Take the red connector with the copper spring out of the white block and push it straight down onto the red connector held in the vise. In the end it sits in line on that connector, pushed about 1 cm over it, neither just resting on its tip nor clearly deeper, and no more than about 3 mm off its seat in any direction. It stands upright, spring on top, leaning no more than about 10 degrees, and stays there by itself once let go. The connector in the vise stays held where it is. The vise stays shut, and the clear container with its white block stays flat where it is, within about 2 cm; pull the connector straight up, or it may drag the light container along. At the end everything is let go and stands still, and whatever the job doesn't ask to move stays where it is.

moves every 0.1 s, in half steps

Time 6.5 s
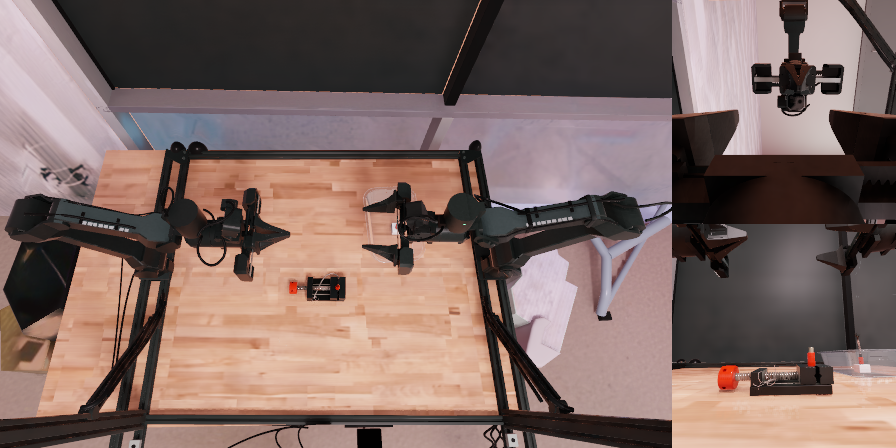C567 R522692335401511505495500400080

R508508507502494493494
R516514513504490486494
R526526523510482477491
R534536529513476472493
R543546538514472466490
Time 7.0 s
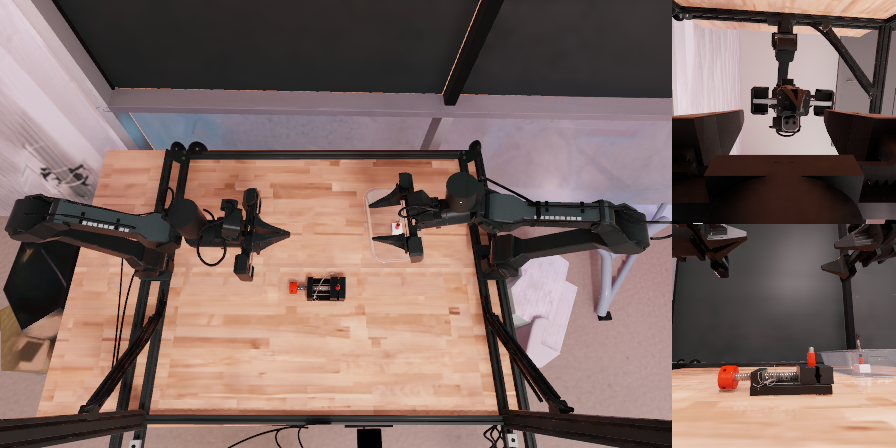C567 R528697341404528493509504400069

R549550543514472463493
R552554543514472463490
R551556544514470463493
R548556541514470463490
R548558541514470463493
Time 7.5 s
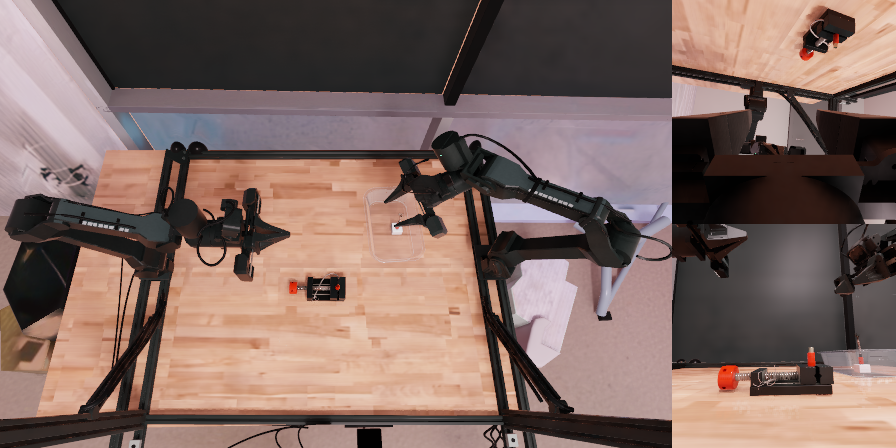C567 R541710351422557475536508407055

R547564539514472463490
R544566539514472463493
R535564531514470463490
R529558523514470463493
R518548513513476469495
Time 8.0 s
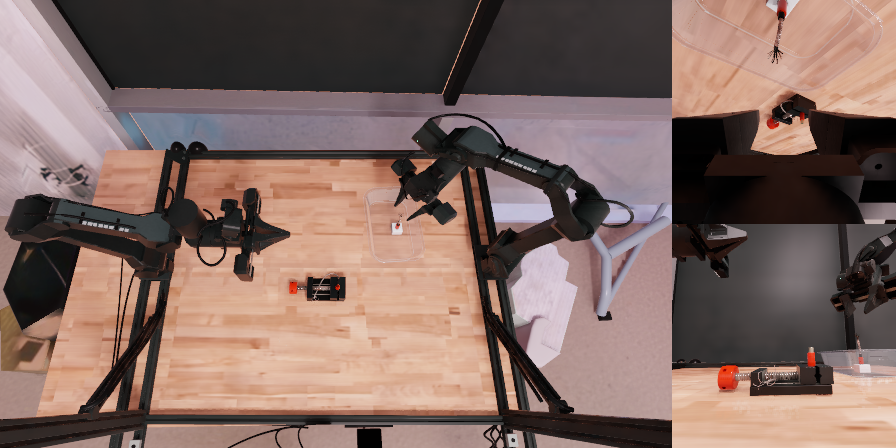C567 R551725358452581466561503421043

R512540508510482474500
R505528503506488482500
R502518503504492489500
R500508500
hold
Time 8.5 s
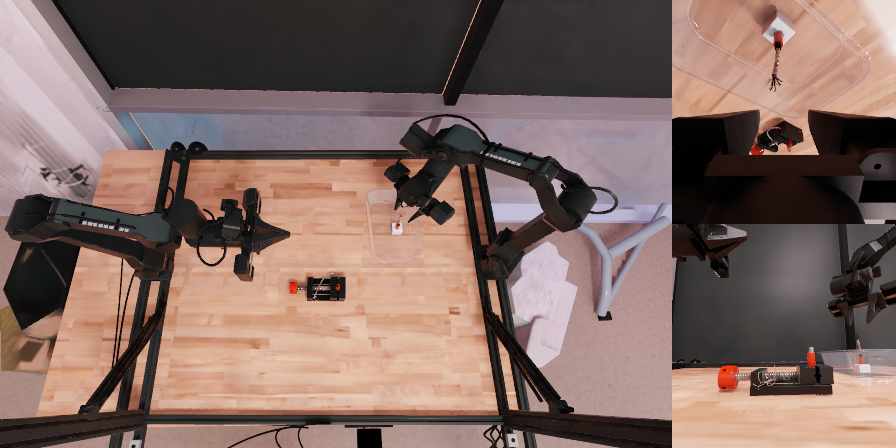C567 R552730359464587466567499426042

hold
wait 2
R497512500
R497522500
R493540501
R490552500
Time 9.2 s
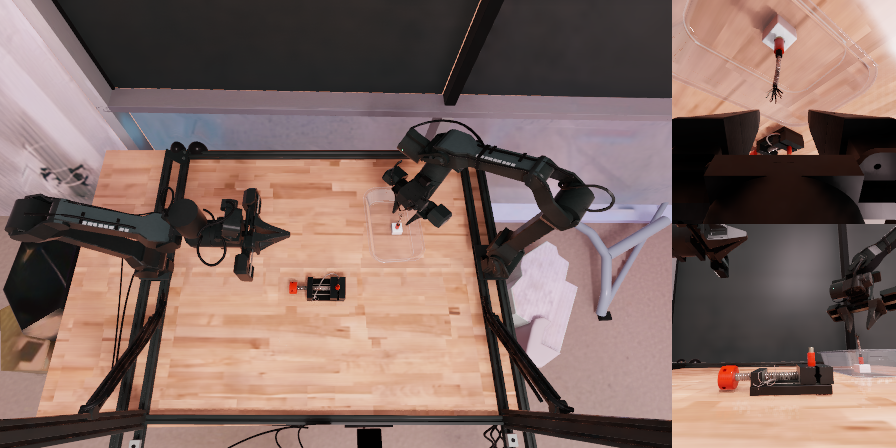C567 R551735359464587466568499426042

R494562499
R500564500
R500556500500500500486
R498546501500500500486
R500532500500500500485
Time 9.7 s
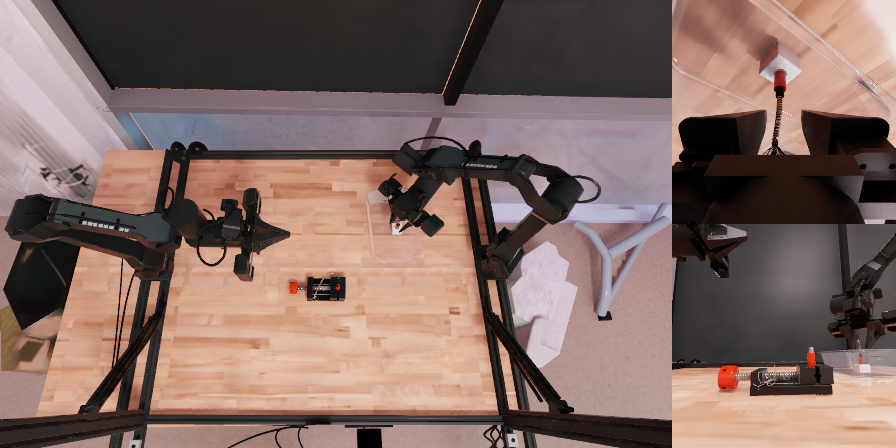C567 R551748359464587466568499426029

R500522500500500500492
R500510500500500500495
hold
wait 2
R502504503
R505508503
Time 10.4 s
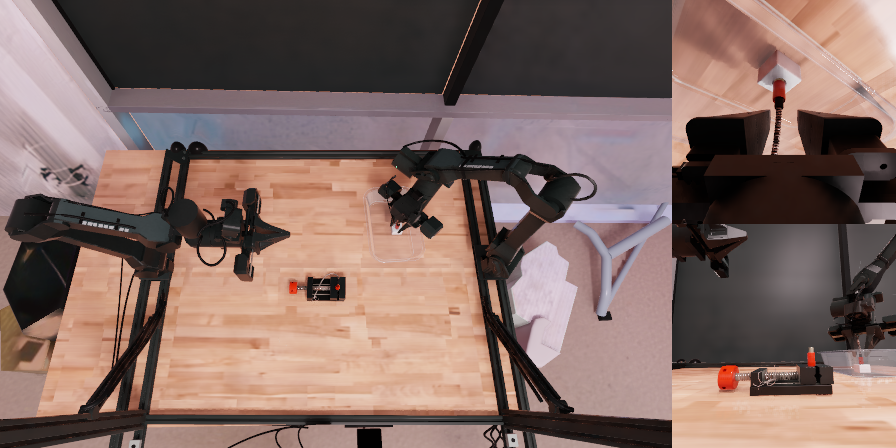C567 R551751359465587466568498426023

R504510505
R502510506
R502508506
R505508506
R504508505
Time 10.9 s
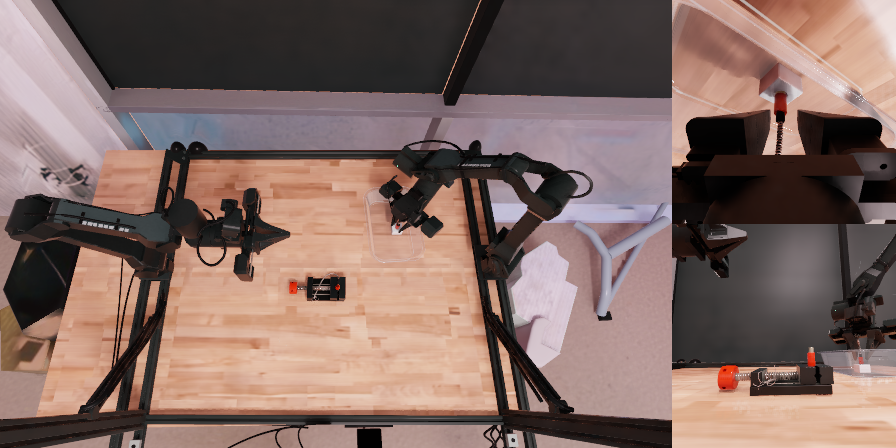C567 R552753360465587466567498426023

R504508505
R504508505
R502508506
R503510507
R505510506
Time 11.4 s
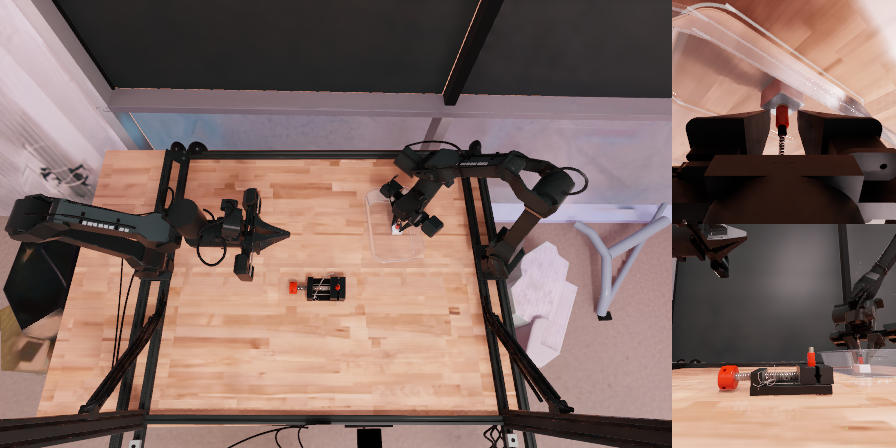C567 R553755361464587466568498426023

R504510505
R500500500
R500500500
hold
hold
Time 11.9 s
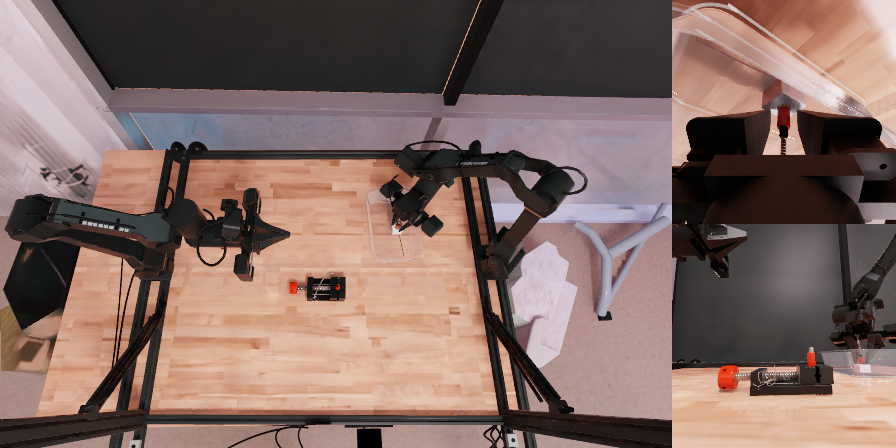C567 R553755362464587465568499427023

R501502502500500500477
R501502502500500500477
R503502500500500500489
R502502499500500500490
R500502500500500500490
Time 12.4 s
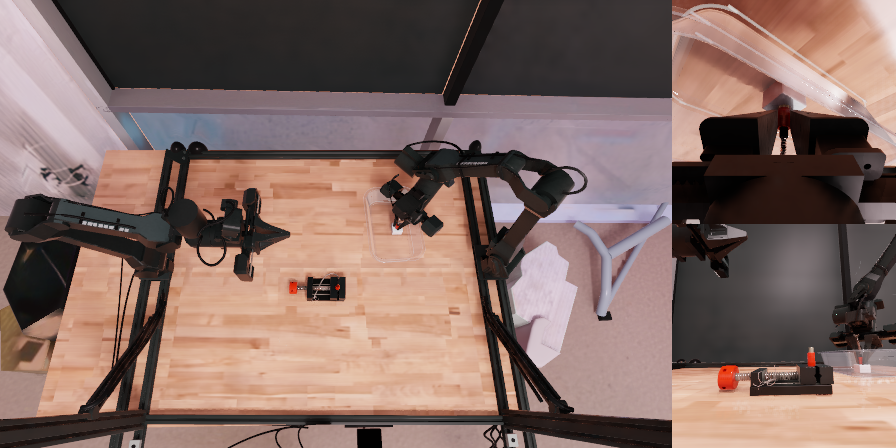C567 R553755362463586465568499426010

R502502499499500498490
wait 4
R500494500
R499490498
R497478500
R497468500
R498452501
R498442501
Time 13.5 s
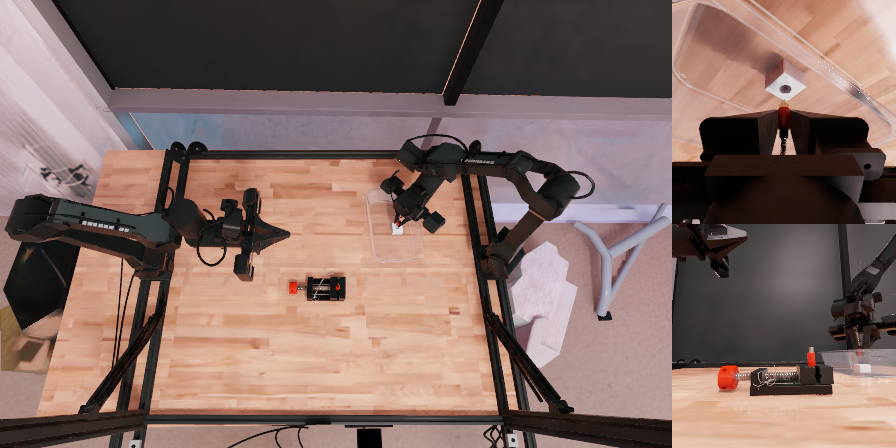C567 R553748362464587465568499427010

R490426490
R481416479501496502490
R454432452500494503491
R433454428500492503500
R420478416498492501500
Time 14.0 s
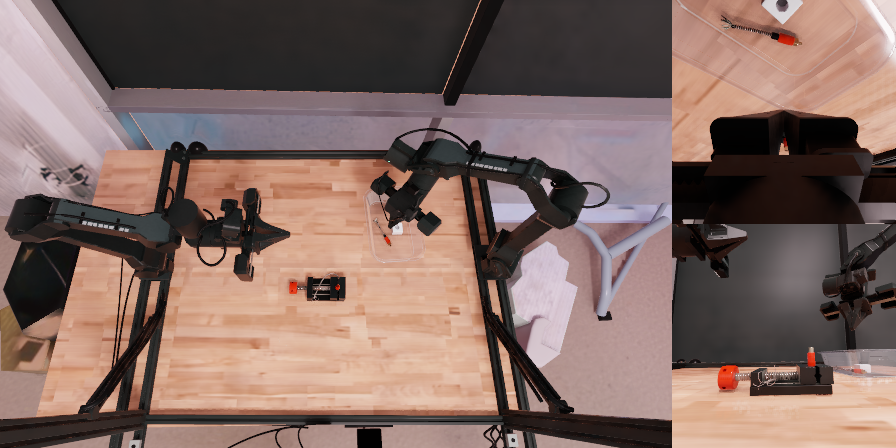C567 R543733351466587464571498430000

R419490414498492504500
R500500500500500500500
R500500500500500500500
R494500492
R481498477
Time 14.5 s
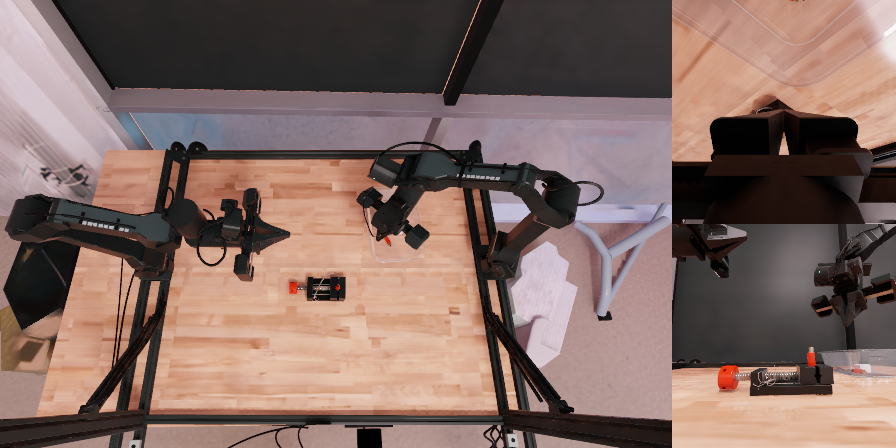C567 R536733344466587463572499431000

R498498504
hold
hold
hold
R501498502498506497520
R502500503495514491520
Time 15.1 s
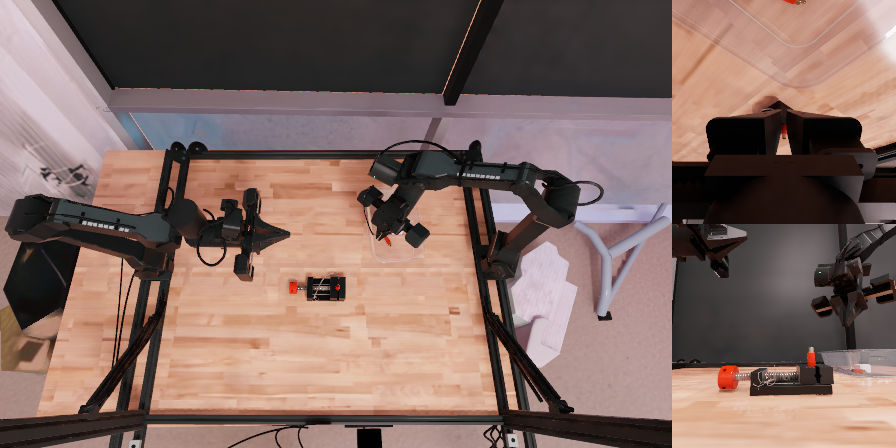C567 R537733345467587463571497430010

R505504506491532479516
R509508511488546469500
R511510514486560460500
R511510514485566456500
R514512514485570456500
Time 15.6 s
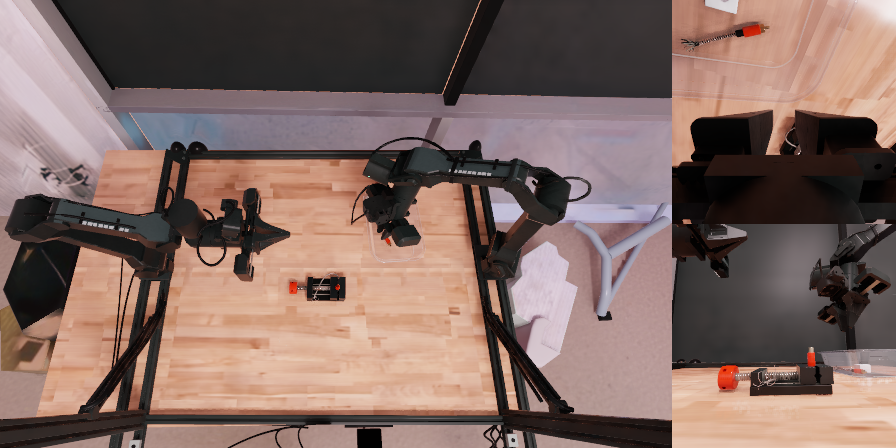C567 R539735348479592467527474407019

R514512514488572456500
R514512514492572458500
R512510516495572458500
R512510516498572458500
R514510517498572458500
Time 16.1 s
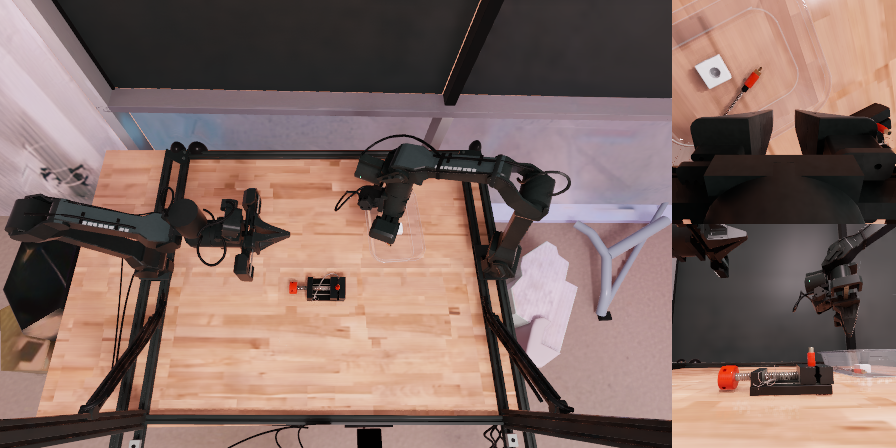C567 R543738352495596473457473414019

R515510516500572459500
R514510514504572461500
R513516513505566465500
R512522511506558469500
R507538509505538478500
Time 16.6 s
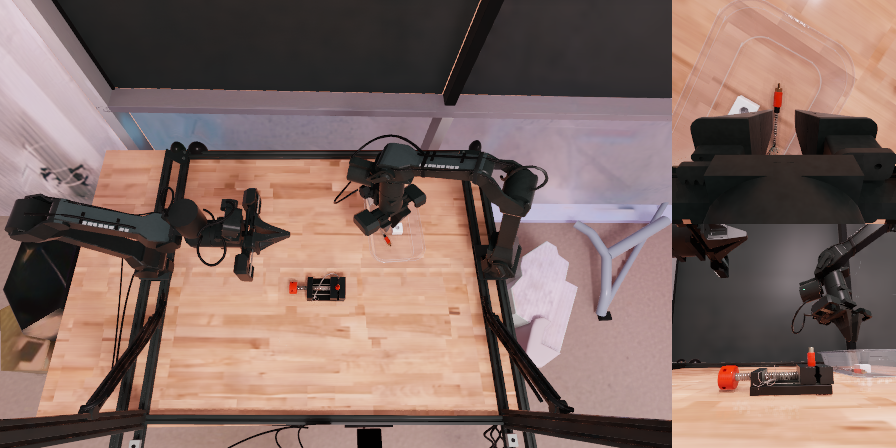C567 R546742355511597476413497450019

R505548506504524486500
R504554502501510494500
R502554499
R500540500
R500524500
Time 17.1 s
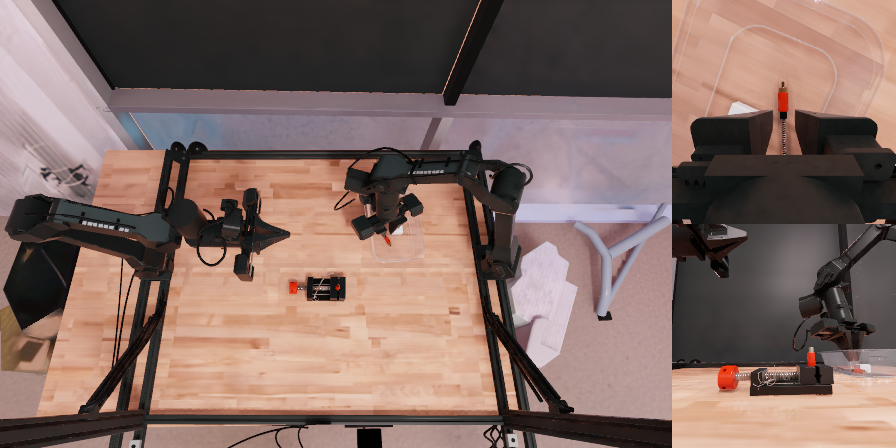C567 R546753355513597477410501456019

R502510499
R502504499
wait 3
R500504500
R500508497
R500510497
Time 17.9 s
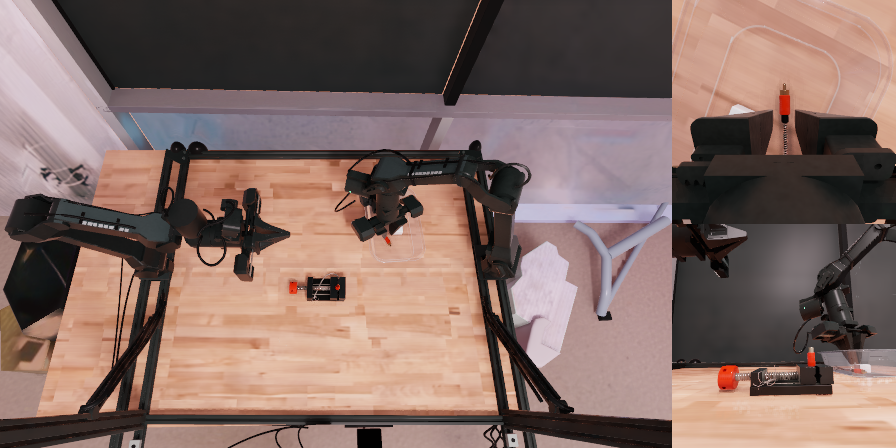C567 R547755355513596477410502456019

R502510496
R502510499
R502510499
R500510497
R502510496
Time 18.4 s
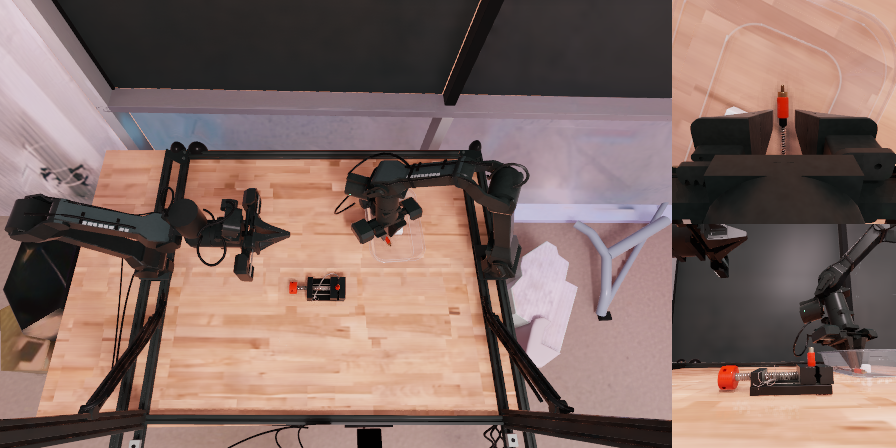C567 R547757354513597477410501456019

R502510499
R501510502
R500510500
R500512500
R500512500
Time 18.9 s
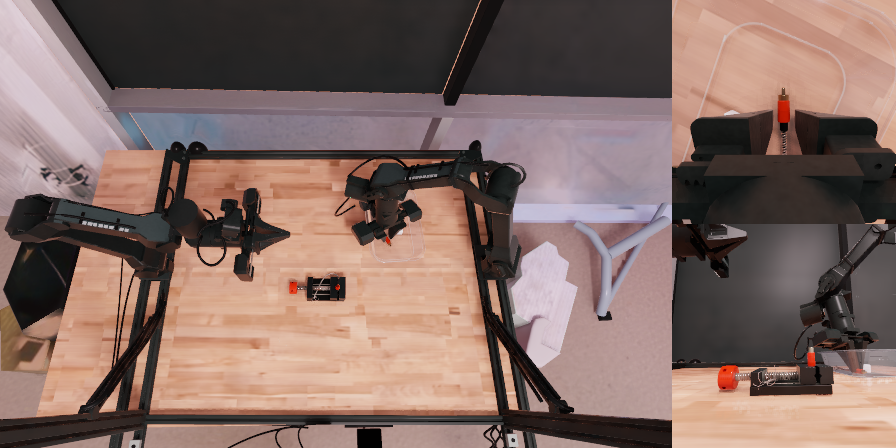C567 R547760354513596477410502456019

R500510500
R502510499
R500500500
R500500500
R500500500
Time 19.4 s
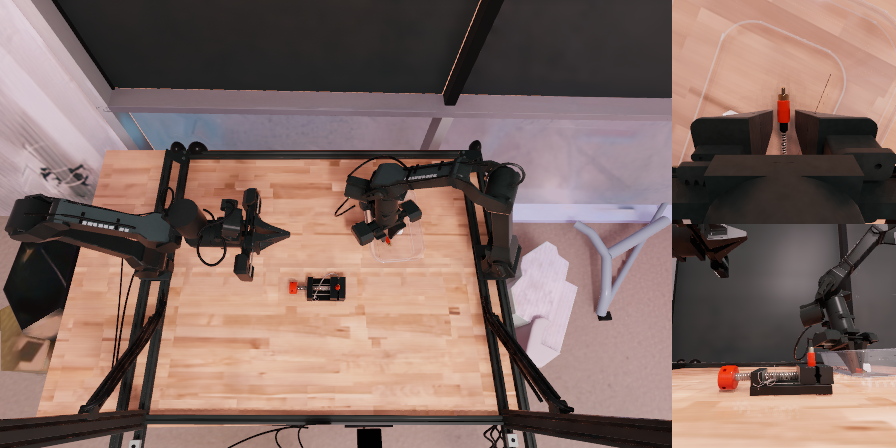C567 R547760354513596477410501456019

hold
R500498500
R503496500
hold
hold
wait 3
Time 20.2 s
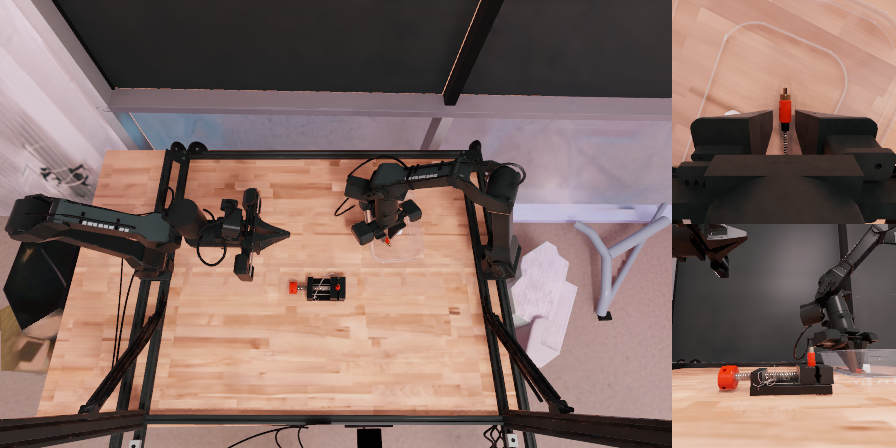C567 R547760354513596477410501456019

R500500500500500500481
R500500500500500500481
R500500500500500500491
R500500500500500500491
R500500500500500500491
R500490500
R500482500
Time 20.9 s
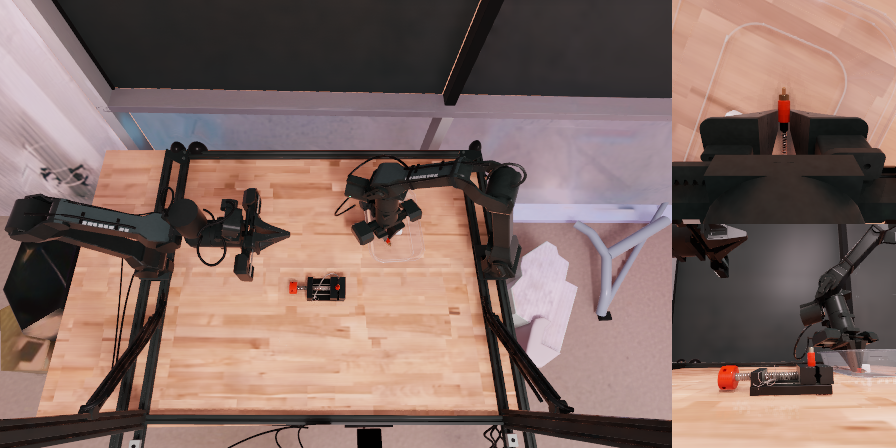C567 R547759354513596477410501456010

R497458500
R497438500
R498420501498496507491
R498412501497492512491
R493416495494482525491
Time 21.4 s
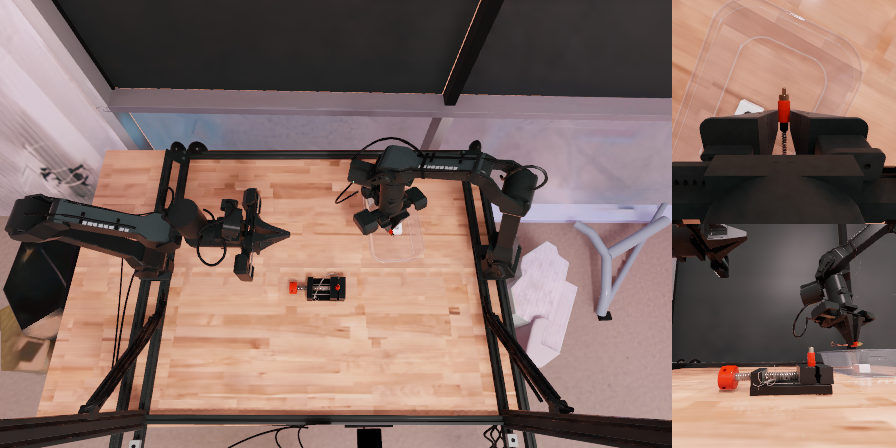C567 R546741355508597476412495453010

R488424489493474536491
R478448476492464547491
R469468468491458553491
R462486459494456556491
R457494455495456558491
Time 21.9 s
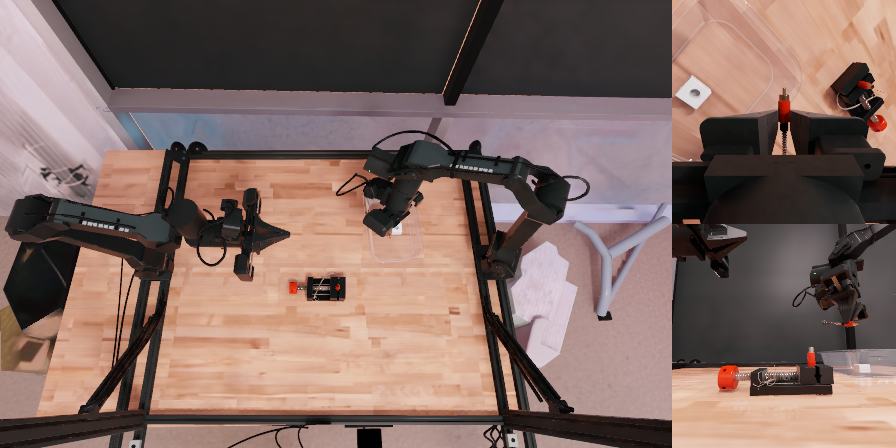C567 R539732347476591466442459430010

R454498452498454558491
R456498451501454558491
R456496451505454560491
R457496452505454560491
R455496454507452563491
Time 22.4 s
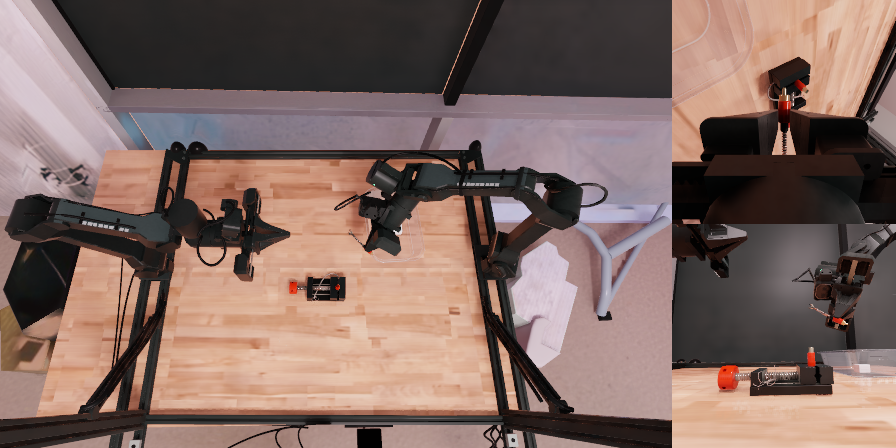C567 R528732336450571451500444417010

R456496451507454563491
R457496452510456564491
R459496451513456564491
R459496451514456566491
R459498451515456567491
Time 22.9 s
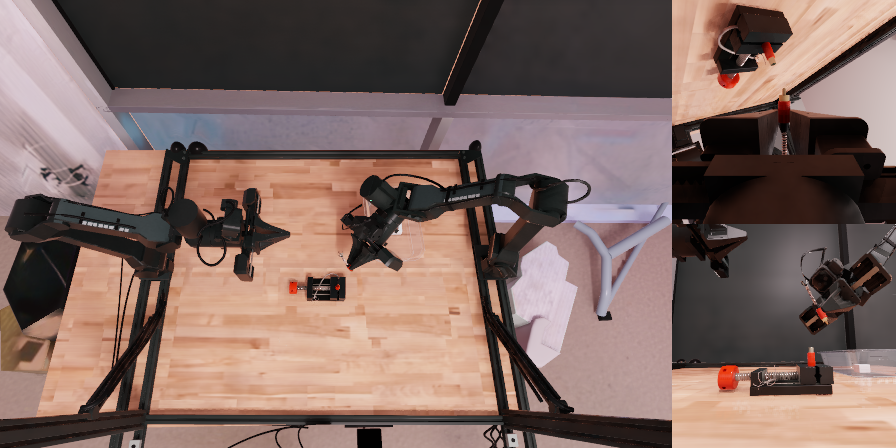C567 R516732324439544434558468425010

R463504457513462561491
R467510462512466554491
R479520473509478537491
R486528483506486523491
R494524492502494512491
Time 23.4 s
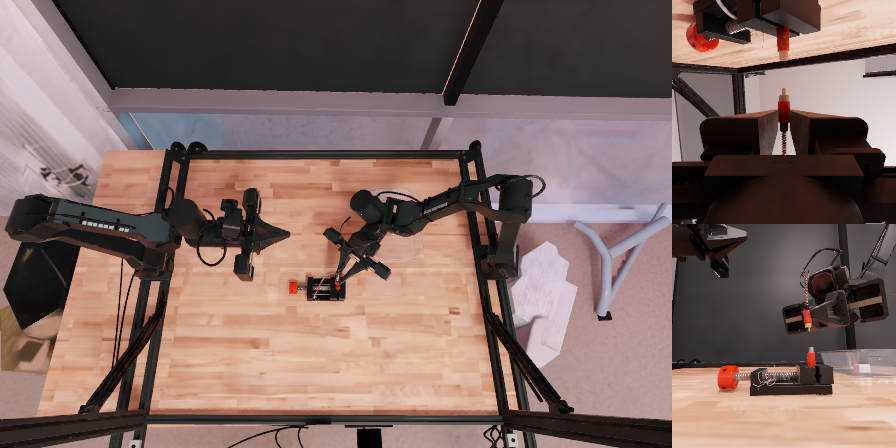C567 R510736317441528424579498438010

R498518497
R502510499
R502506499
hold
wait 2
R500504500
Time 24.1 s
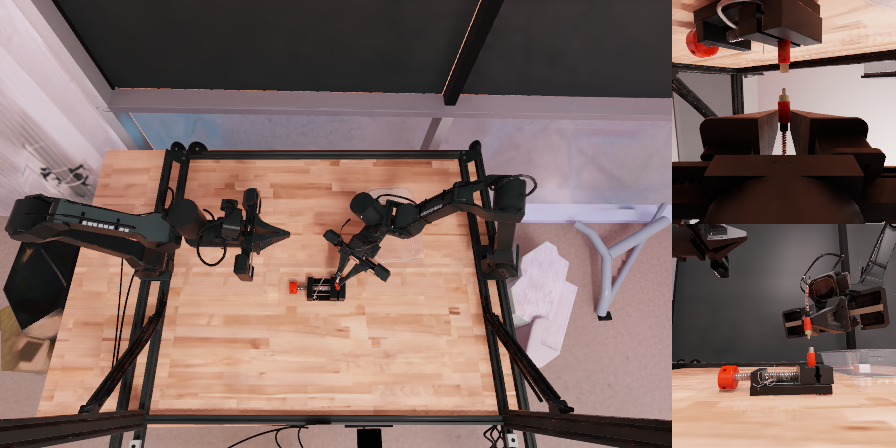C567 R510738317441528424579499439010

R502508503
R502510503
R502512503
R504510502
R504510505
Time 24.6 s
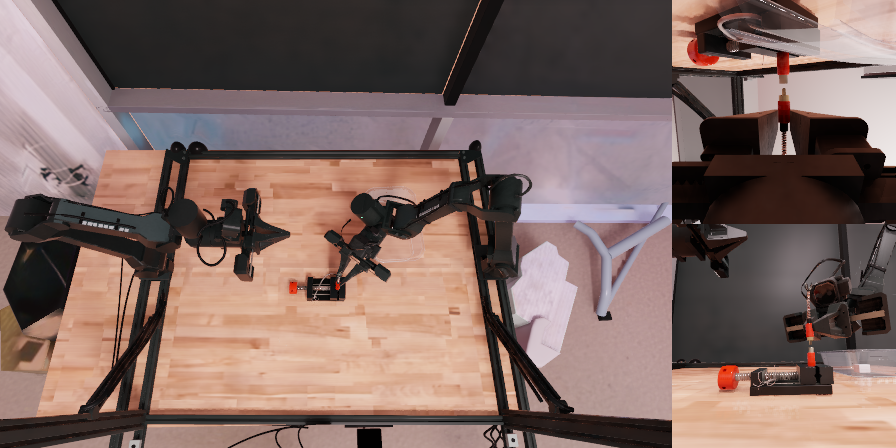C567 R511740317442528424579498439010

R504510505
R504510502
R503512500
R500512500
R500514500
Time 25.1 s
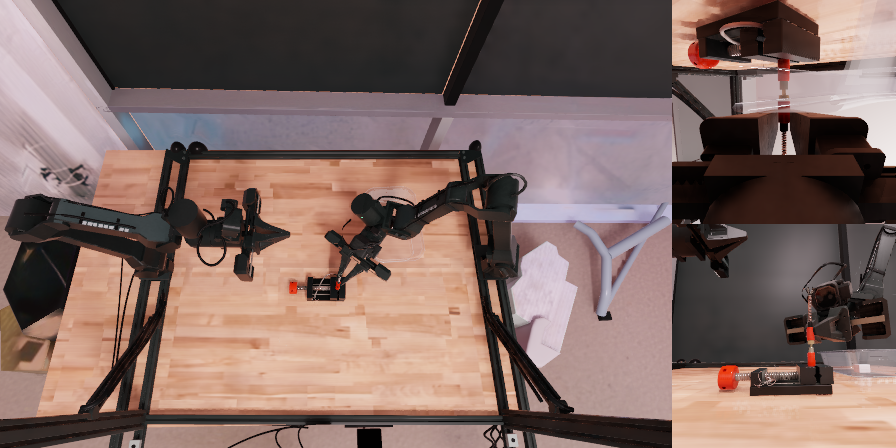C567 R511742318442527423579499439010

R502516499
R502514499
R500514500
R502512499
R502506499
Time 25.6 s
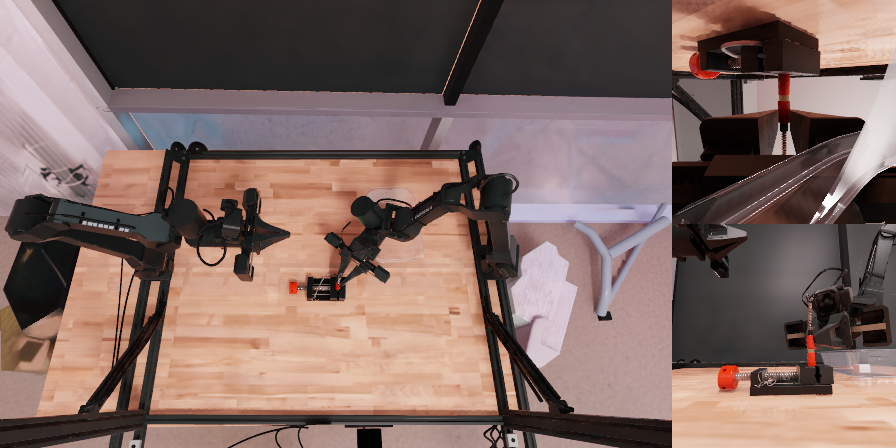C567 R511744318441527424579500439010

hold
R503504500
hold
R503504500
hold
R500504500
R498508501
R499510498
R499512498
R499510498
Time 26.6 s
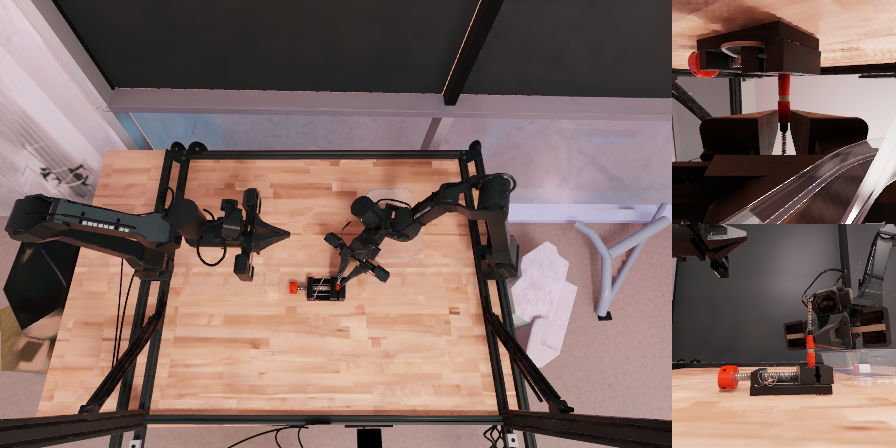C567 R511744317442526423580500440010

R500500500500500500491
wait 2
R500504500
R500504500500500500523
R500504500500500500523
R500506497500500497518
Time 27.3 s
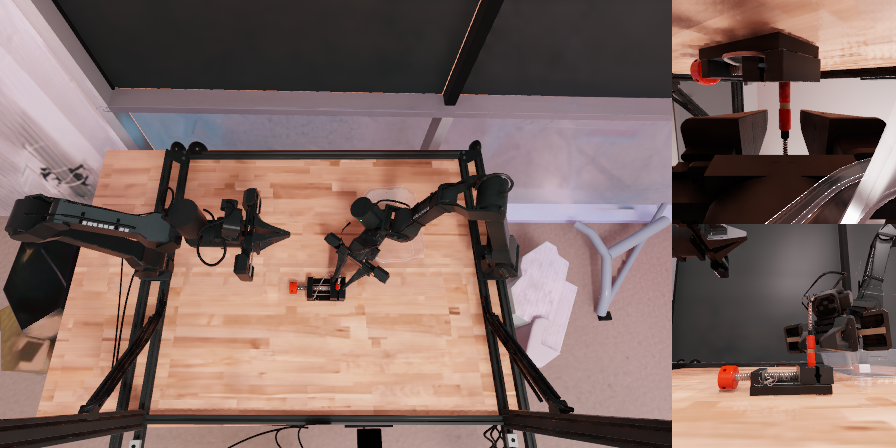C567 R511746318442527423579499439029

hold
hold
R498496501
hold
R498488501
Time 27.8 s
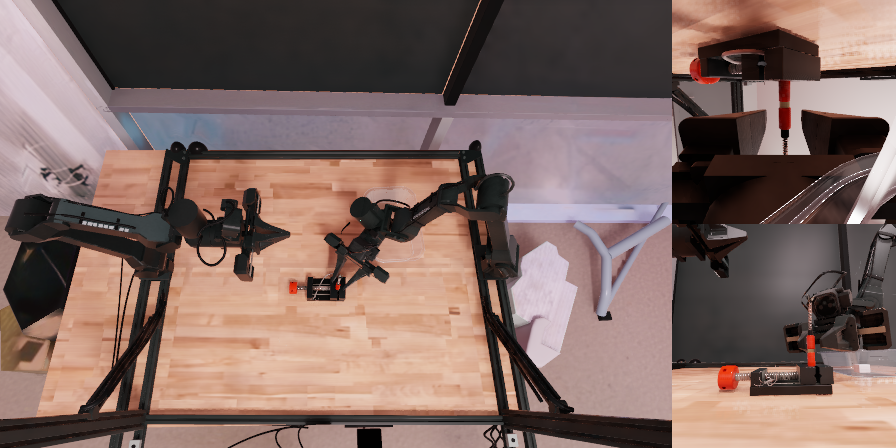C567 R511745318442527423579499439030

R500476500
R500454500
R502438499
R500418500
R500406500
